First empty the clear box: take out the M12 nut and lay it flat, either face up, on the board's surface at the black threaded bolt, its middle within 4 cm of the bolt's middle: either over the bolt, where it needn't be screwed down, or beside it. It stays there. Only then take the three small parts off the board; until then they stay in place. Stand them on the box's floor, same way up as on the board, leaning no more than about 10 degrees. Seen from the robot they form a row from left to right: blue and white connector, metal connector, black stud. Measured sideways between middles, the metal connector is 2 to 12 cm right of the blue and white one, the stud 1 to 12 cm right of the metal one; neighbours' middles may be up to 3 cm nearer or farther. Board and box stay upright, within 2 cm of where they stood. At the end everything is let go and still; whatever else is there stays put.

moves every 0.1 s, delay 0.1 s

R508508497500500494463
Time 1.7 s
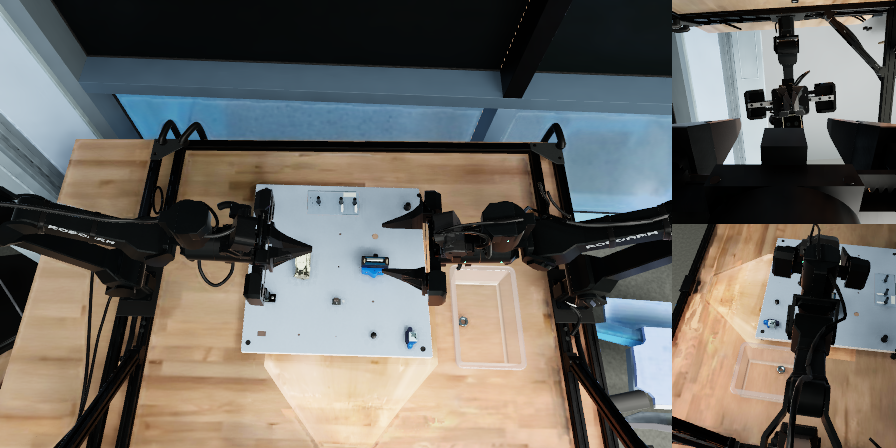C566 R519690325401515505495496400080

R515515495500500487463
R520521493500500483475
R522522493499501482494
R523523492499501481500
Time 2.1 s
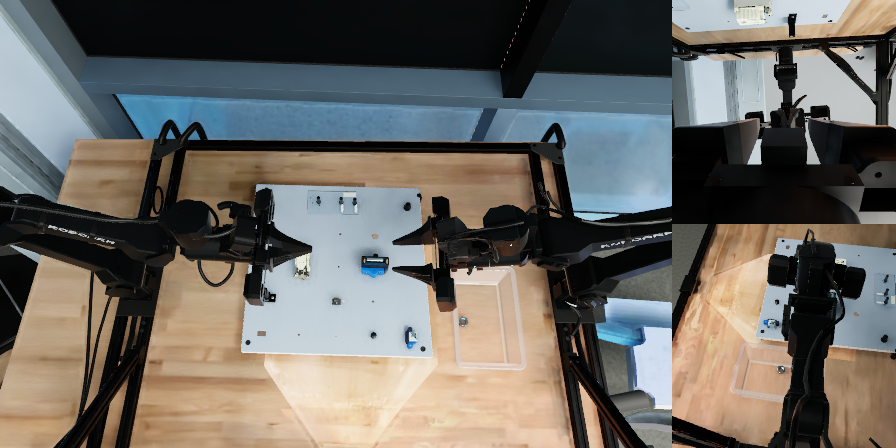C566 R526697322406535505494496400044

R523522492499500481500
R523523493500500481500
R523523492500501481500
R523522492500501481500
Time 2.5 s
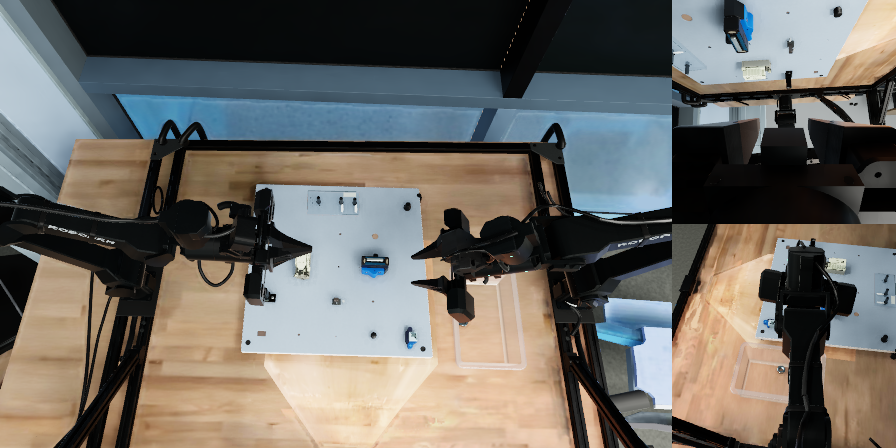C566 R534705319417556504492496400044

R523522492499501481500
R523523493499500481500
R524523492500500481500
R524523492500500481500
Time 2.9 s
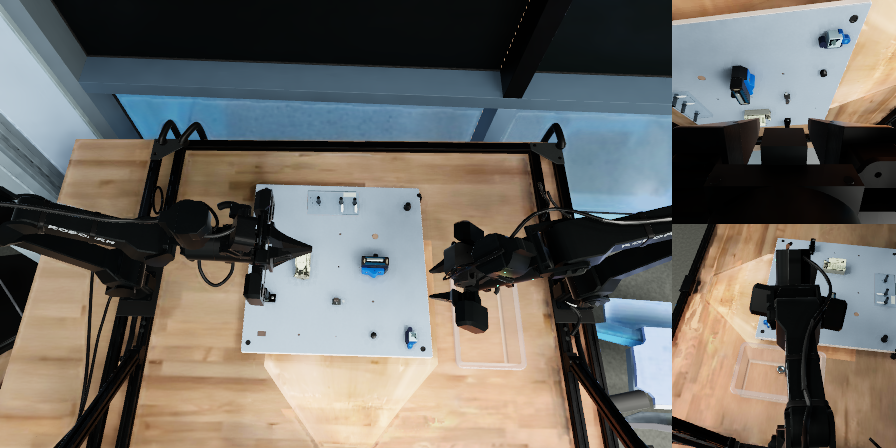C566 R543713315434575504491497400044

R523523492500501481500
R524523493500501481500
R524522492499500481500
R515514495499500488500
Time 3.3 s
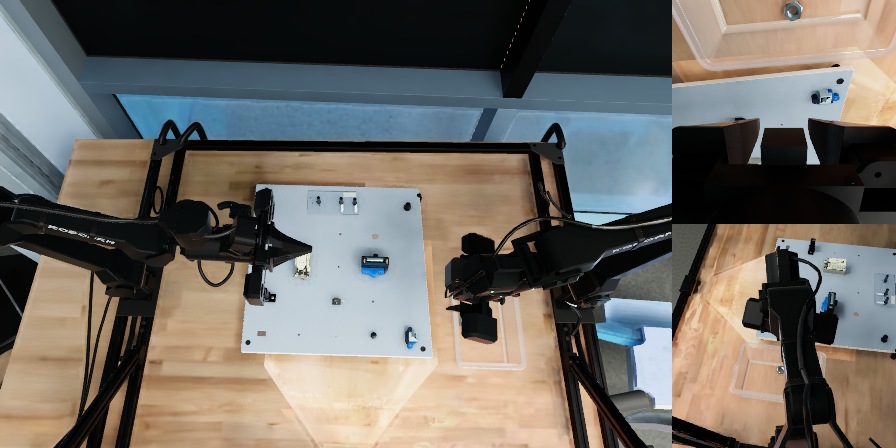C566 R553722312456590504489499401044

R512511495499501490500
R512512495500501490500
R514513496500500489500
R510509497500500493500
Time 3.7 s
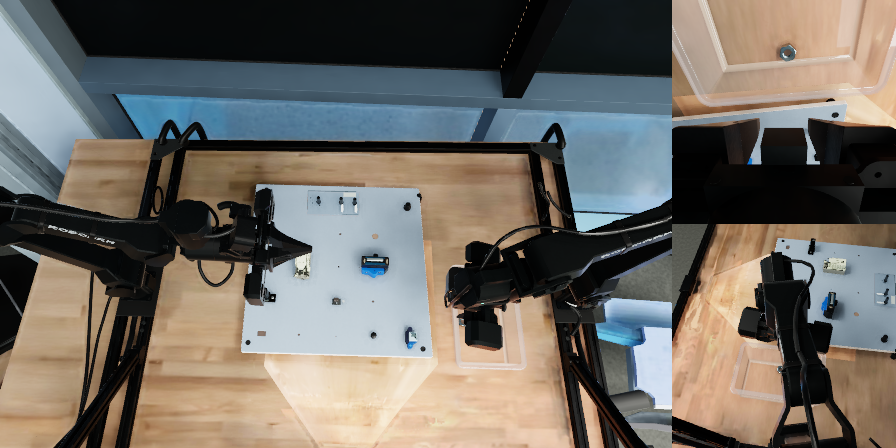C566 R558727310471596503489499401044

R508506498500500495500
R507506498500500494500
R507507498500501494500
R505505498500501496500
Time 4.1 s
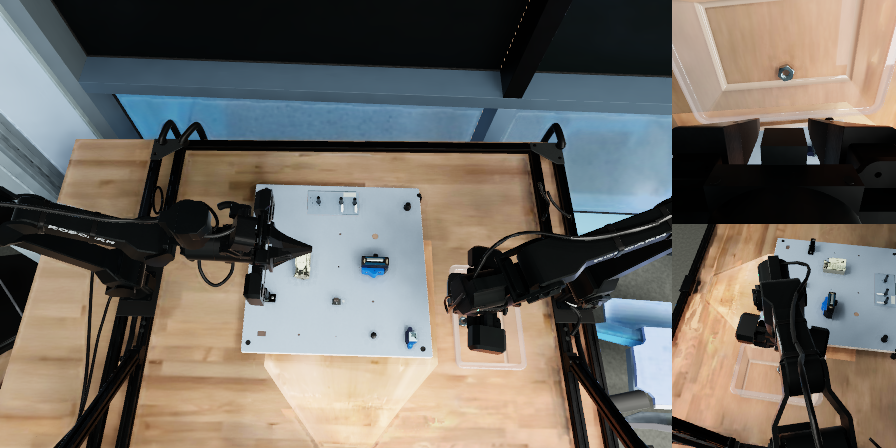C566 R561730309479598502489500401044

R505505498500500496500
R505505498500500496500
R505504498499500496500
R504504499500500497500
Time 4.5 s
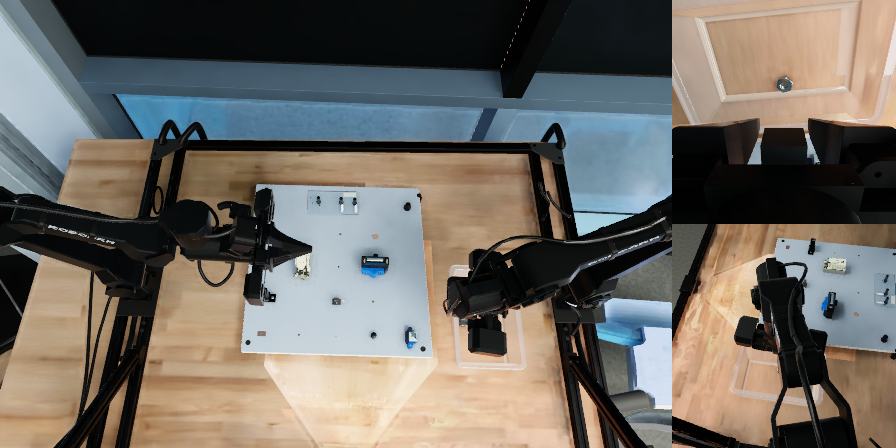C566 R563731308484599502489501401044

R503502499
hold
hold
hold
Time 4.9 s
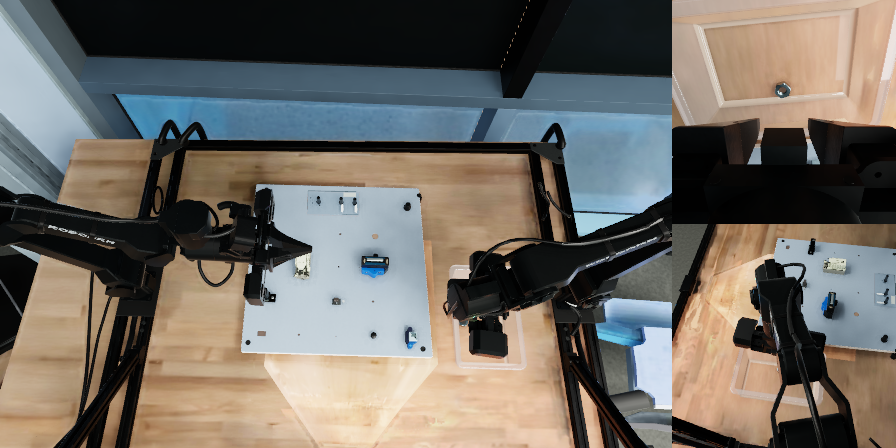C566 R564732307486599502489501401044

hold
R500510500
R500520501
R500527501
R500525500
R499520500
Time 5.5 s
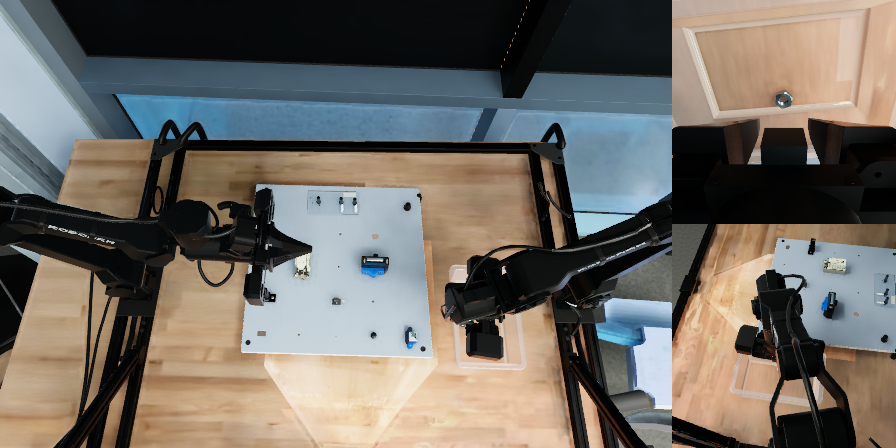C566 R564740308486599502488501401044

R500516500
R500513500
R500511500
R500509500
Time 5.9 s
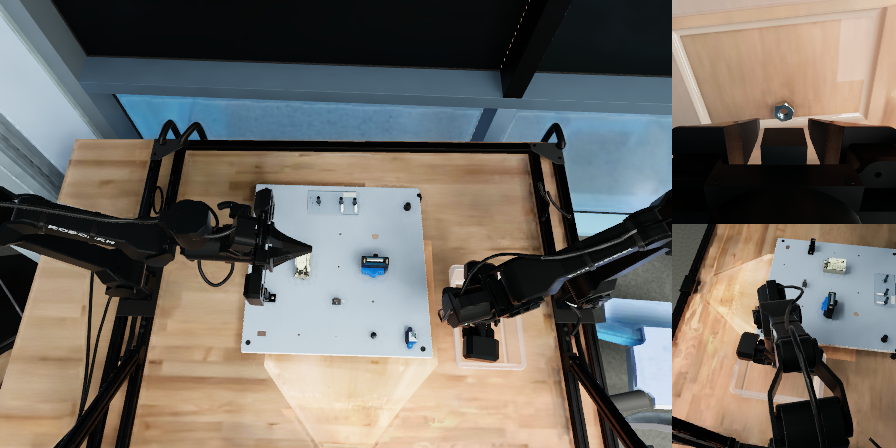C566 R564746308486599502488501401044

R500508500
R500507500
R499506500
R500506500
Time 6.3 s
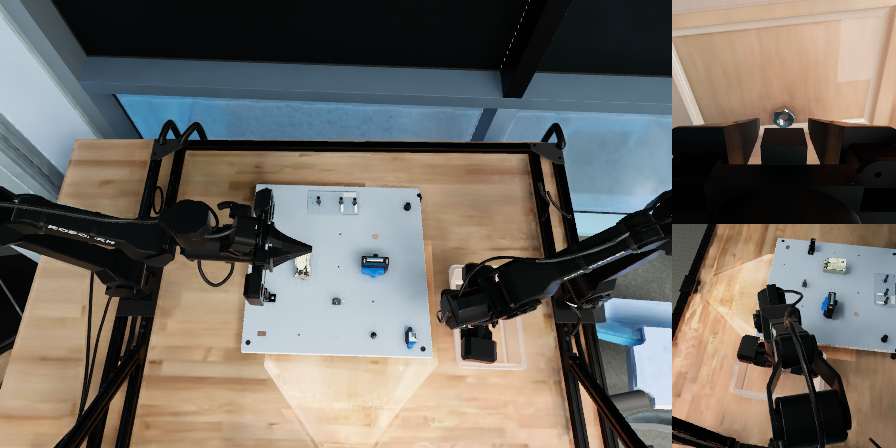C566 R564749308486599502488501401044

R500506500
R500504500
hold
hold
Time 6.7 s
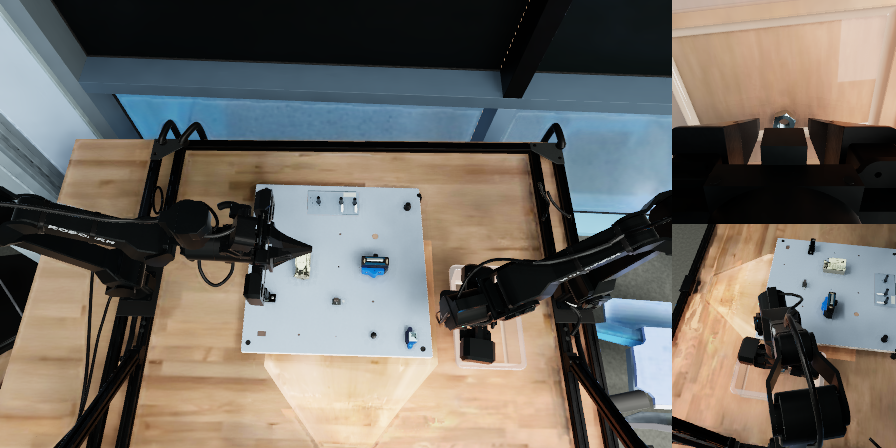C566 R564751308486599502488501401044

hold
hold
R500500499499500500460
R500500500499500500460
R500500500500501500469
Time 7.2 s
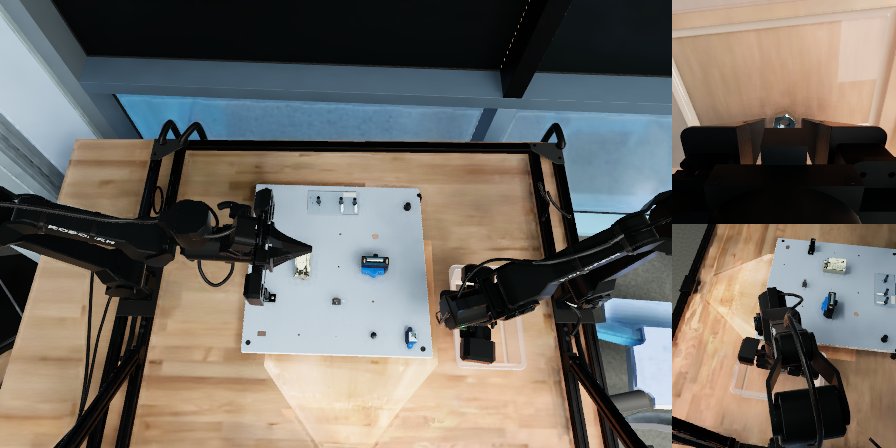C566 R564751308486599502488500401026

R500499500500500500481
R499499500500500500481
R499499499500500500481
hold
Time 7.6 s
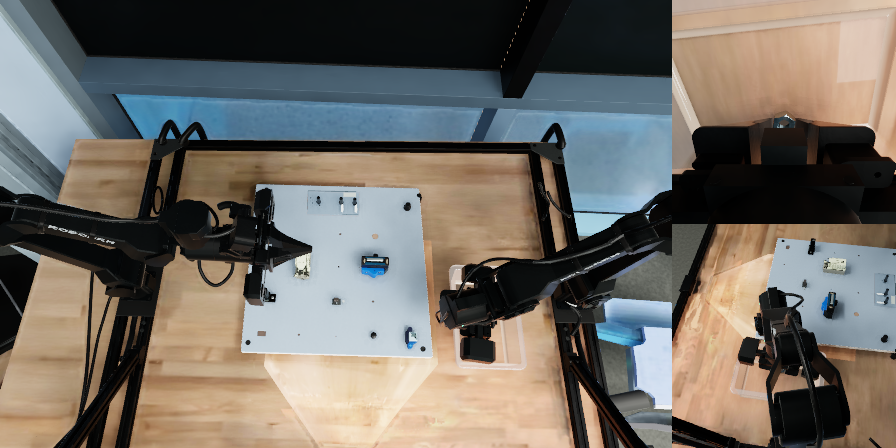C566 R564751308487599502488500401020

hold
hold
hold
R500486501
R500471501
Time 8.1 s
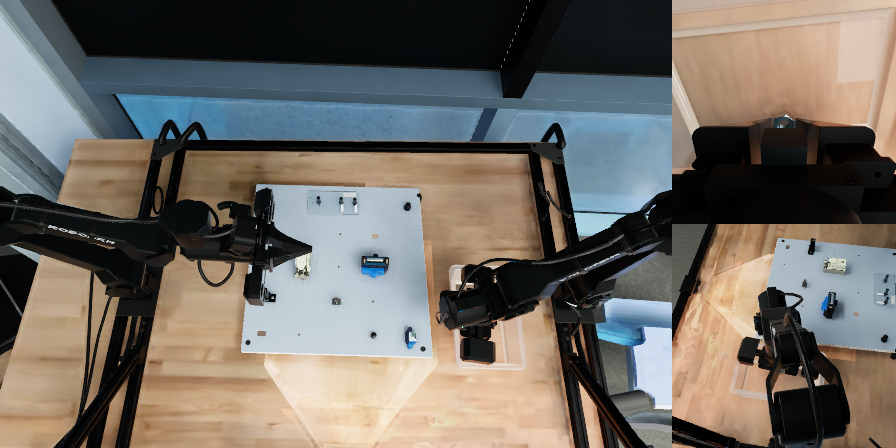C566 R564750308487599502488500401020

R500461500
R501458500
R492464498
R484472496
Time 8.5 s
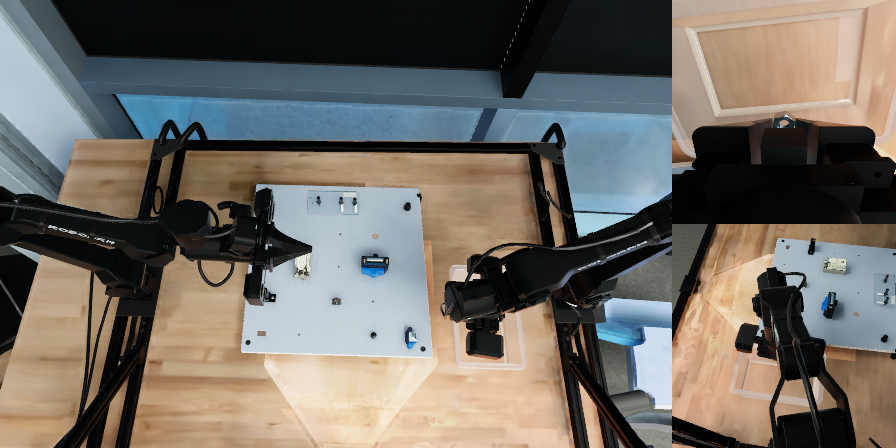C566 R563734308487599502488500401020

R474487494500499501490
R470498492
R468504492500498500490
R467503492
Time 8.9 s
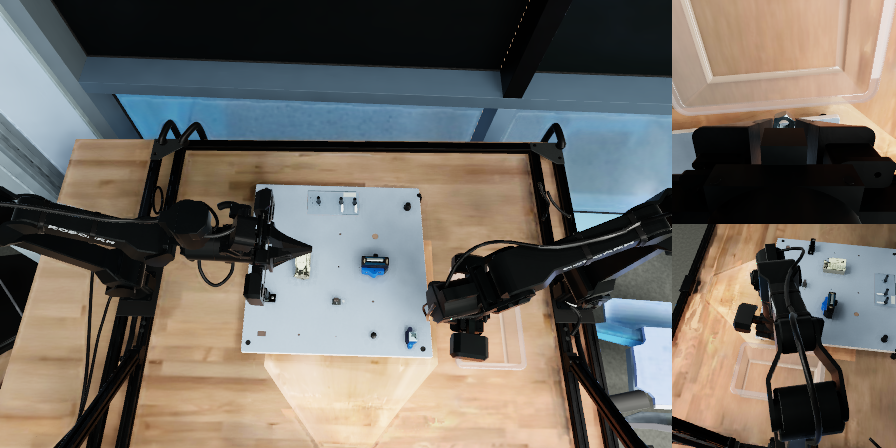C566 R553731306486599502489500401020

R467504492500498500490
R466503491
R467503492500498500490
R467503492
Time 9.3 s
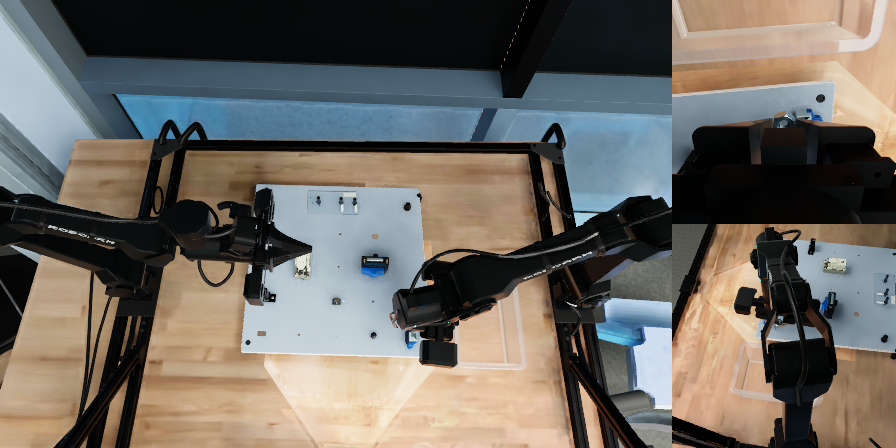C566 R538733303487599502491501400020

R469505492500498501490
R473505493500498501490
R481505495
R487507497
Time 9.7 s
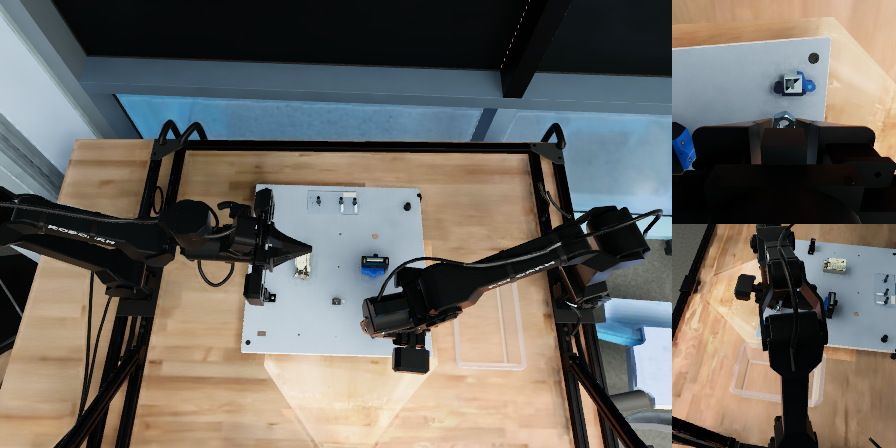C566 R528735301486599502493501400020

R491510498
R493510498
R494508498
R495506498
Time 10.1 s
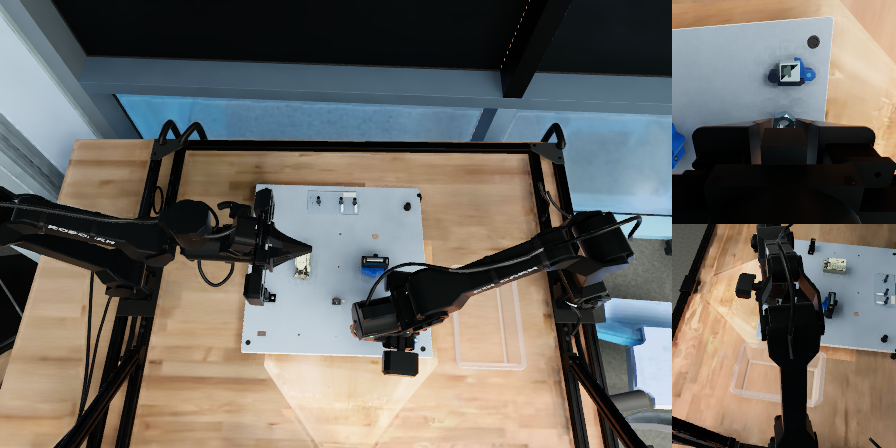C566 R525739300486599502493501400020

R497505499
R498505499
R500507500
R500506500
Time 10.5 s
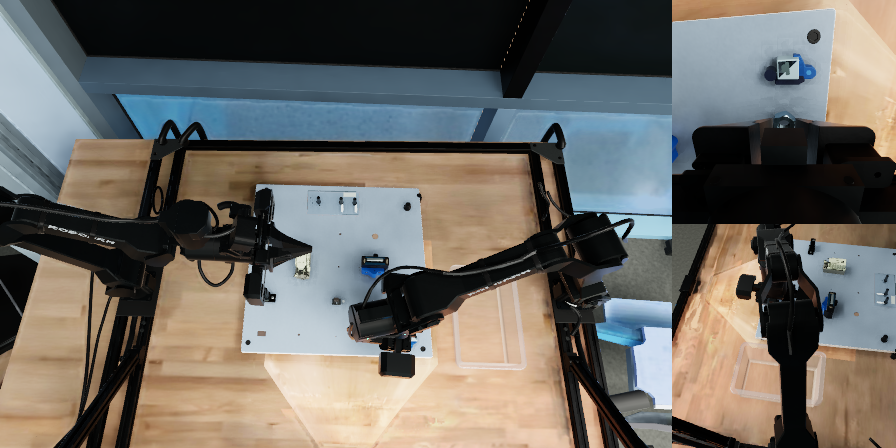C566 R524741300486599502493501400020

R500505500
hold
hold
hold
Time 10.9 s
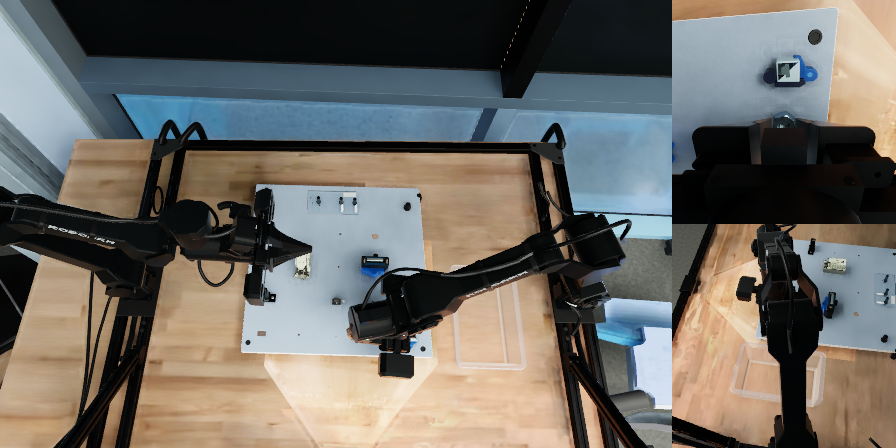C566 R524743300486599502493501400020

hold
R500500499500499500539
R500500499500499500539
R500501500500499500533
R500500501500500500513
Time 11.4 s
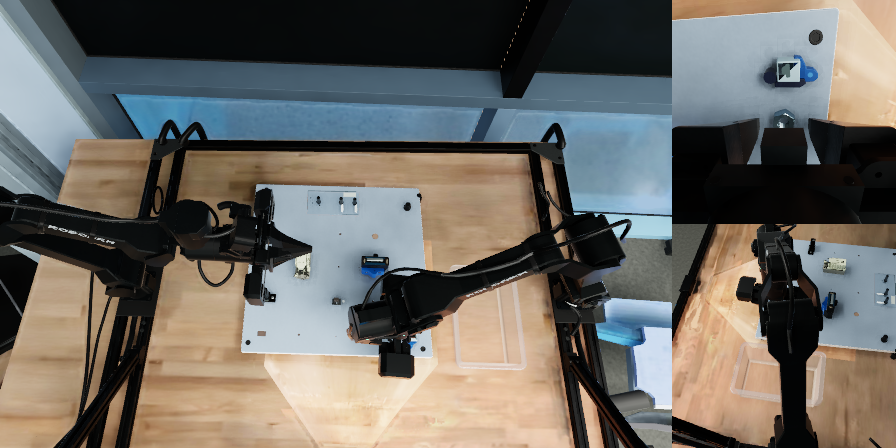C566 R524743300486599502494501400050

R500500500
hold
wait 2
R503489500
R504477500
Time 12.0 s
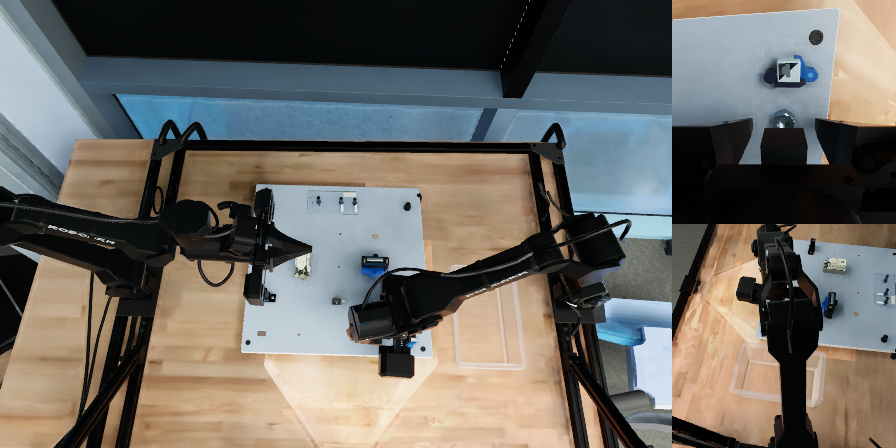C566 R524742300486599501494501400057

R512481499500500499500
R517492499500500497500
R518499499500500497500
R511499499
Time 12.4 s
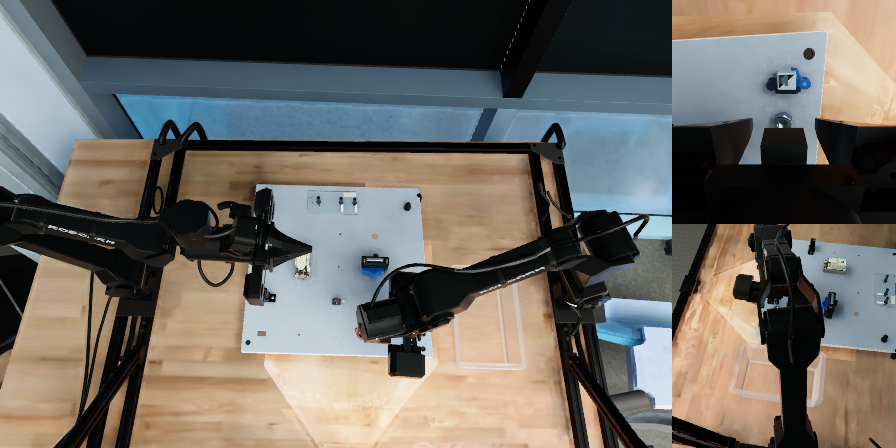C566 R529737299488599501495501400057

R509500499500500499500
R509500499
R509501500500500499500
R507501499
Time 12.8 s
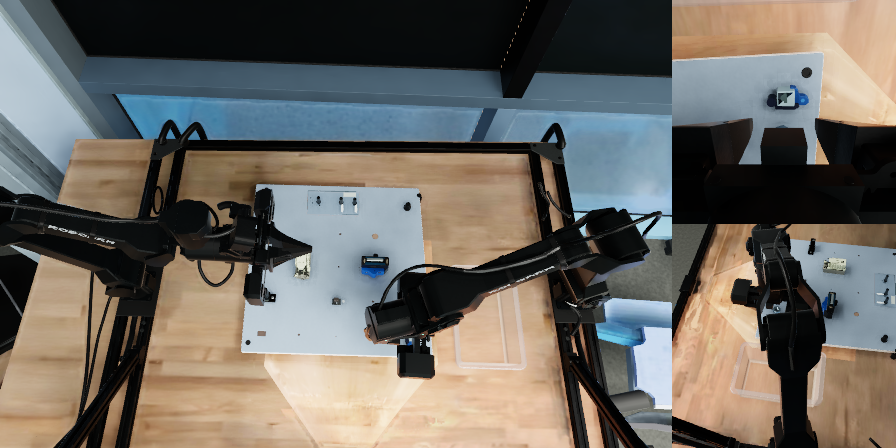C566 R533737299490599501495501400057

R506500498499500499500
R506500500
R506500500
R506501500
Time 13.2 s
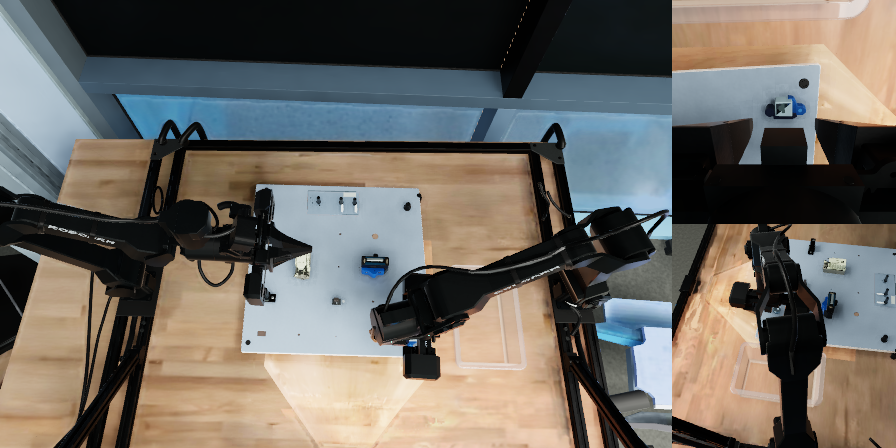C566 R535737298491600500495500400057

R503501499
hold
hold
hold
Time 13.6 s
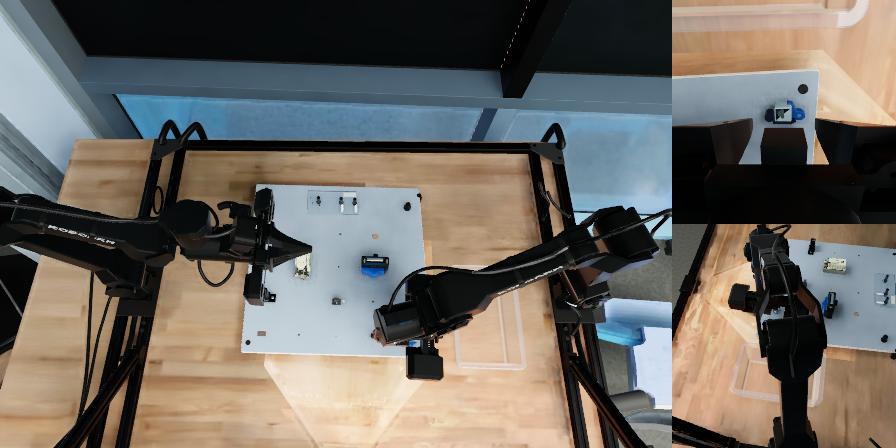C566 R536737298491600500495500400057

R500504501
R499508501500501499500
R500510500
R500508500
R499506500
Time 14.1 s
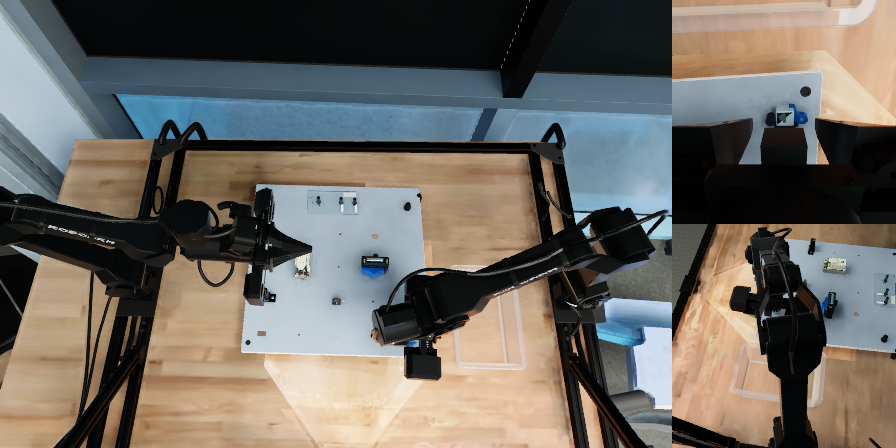C566 R536740298492600501494500400057

R500506500
R500506500
R501506499
R500505500
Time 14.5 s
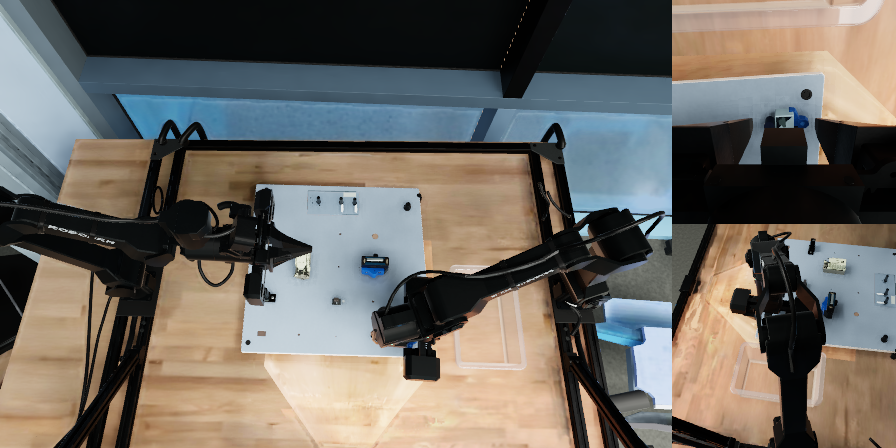C566 R536742298492600501494500400057

R500503500
hold
hold
hold
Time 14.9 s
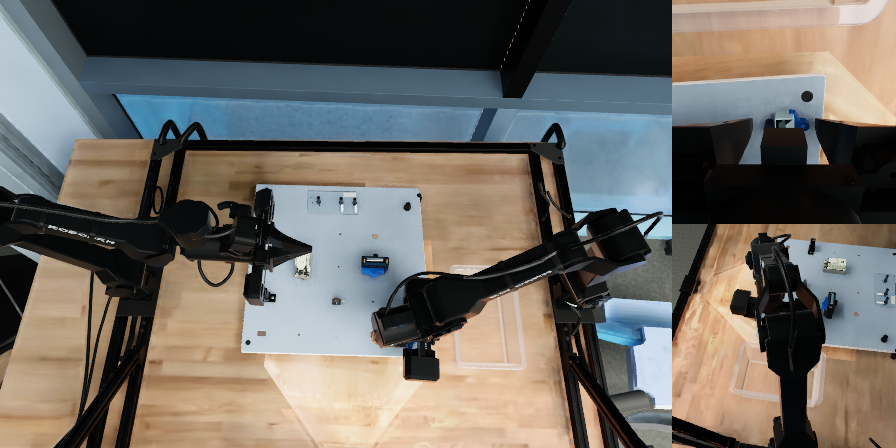C566 R536743298492600501494500400057

R500500500500500500460
R500501500500500500460
R500500500500500500460
R500500501501500500460
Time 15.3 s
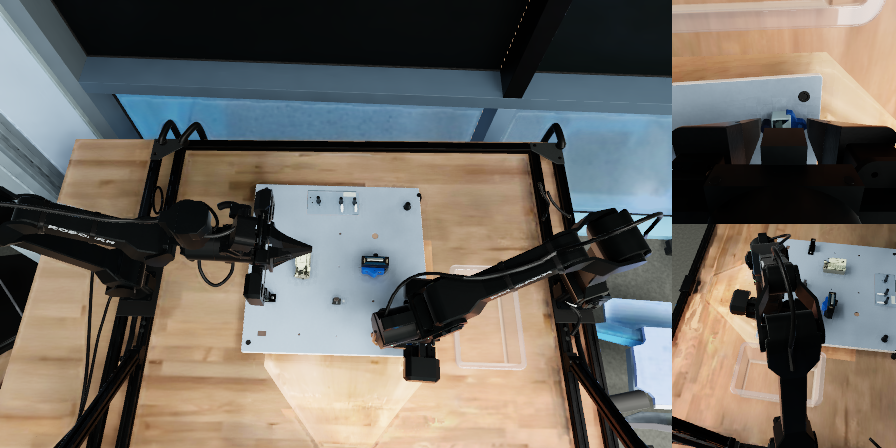C566 R536743298492600500494499400041

R500500501501500500460
R500501500500500500460
hold
hold
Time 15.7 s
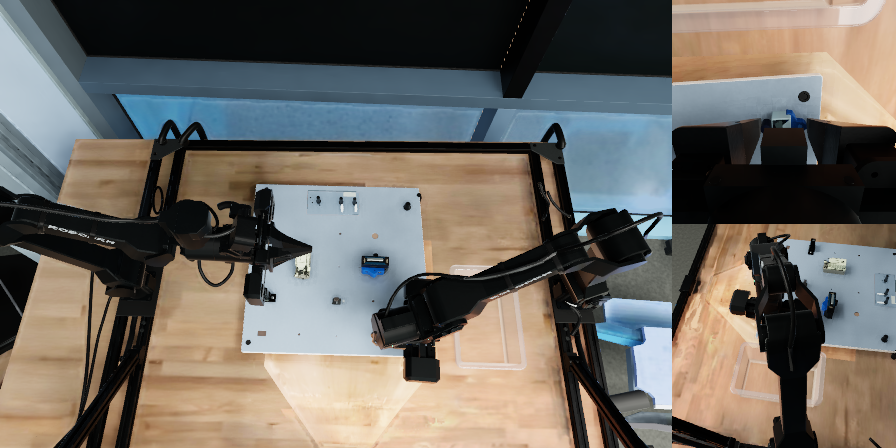C566 R536743298492600500494500400041

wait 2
R500494501
R501487501
R504478502
R510473502
R520479502
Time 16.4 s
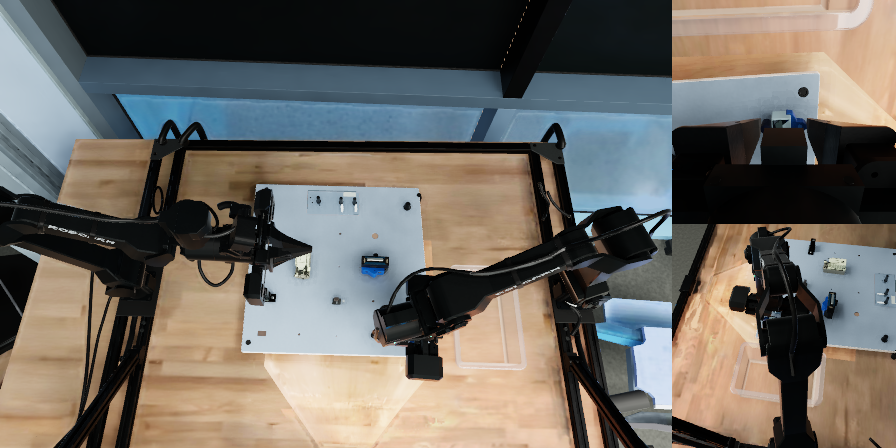C566 R537737298492600500494500400041

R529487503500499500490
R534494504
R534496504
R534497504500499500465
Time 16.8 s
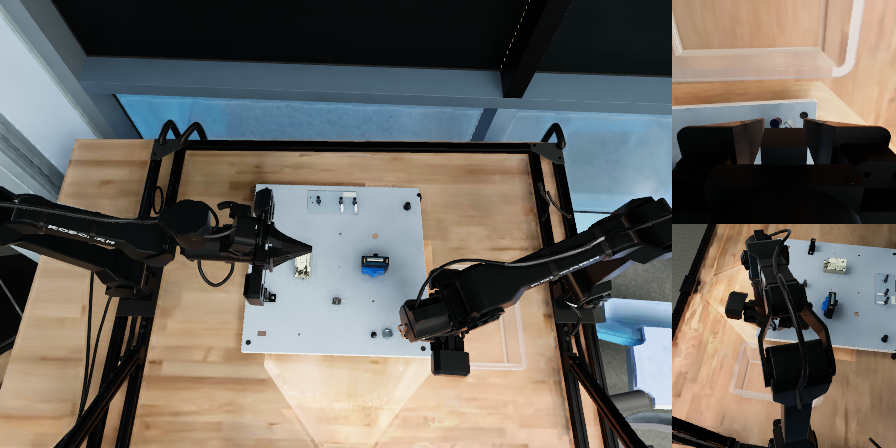C566 R550732299492600500495500400015

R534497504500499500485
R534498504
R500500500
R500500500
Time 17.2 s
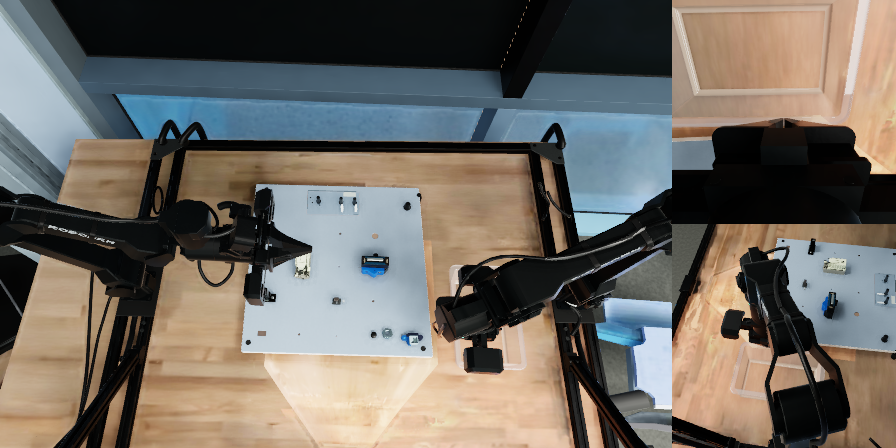C566 R560731300493600500495500400000

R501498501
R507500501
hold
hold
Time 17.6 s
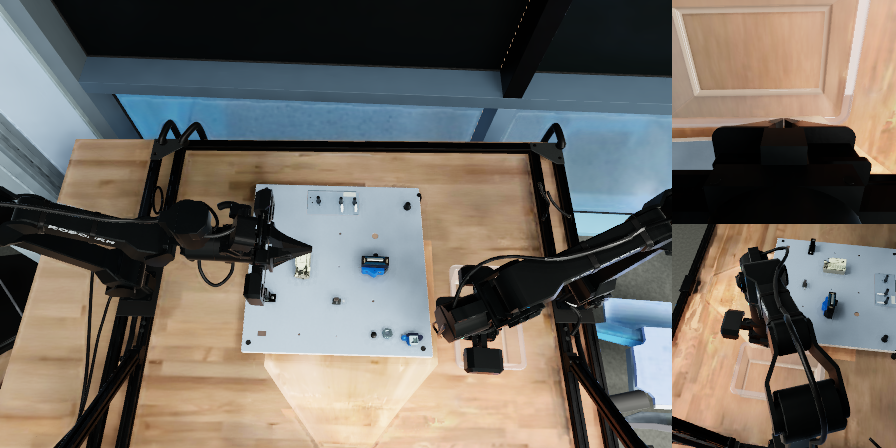C566 R560731300492600500496500400000

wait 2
R490503498500500500540
R480506497500499500540
R471507496500499500540
R470508496500498500531
R481506497500499500518
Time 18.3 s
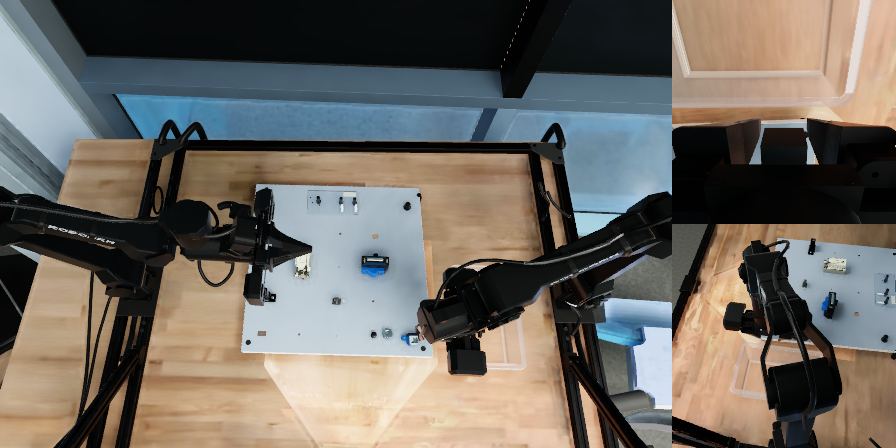C566 R550734299492600501497500400052

R484504497500499500508
R483504497
R482504497500499501500
R488503497
